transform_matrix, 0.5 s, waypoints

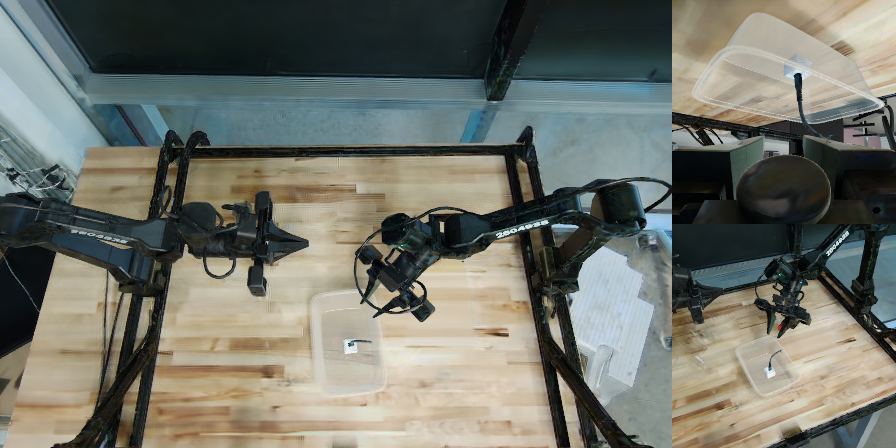R 410 83 122, 62 55 -56, -67 74 -2, 33. Camera 466 324 1030, 2 -43 -90, -100 0 -2
matrix: -0.402 -0.672 0.622 0.410 -0.391 0.740 0.547 0.083 -0.828 -0.023 -0.561 0.122; gripper: 0.033

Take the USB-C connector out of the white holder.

matrix: -0.402 -0.792 0.459 0.423 -0.510 0.610 0.607 0.109 -0.761 0.010 -0.649 0.085; gripper: 0.032
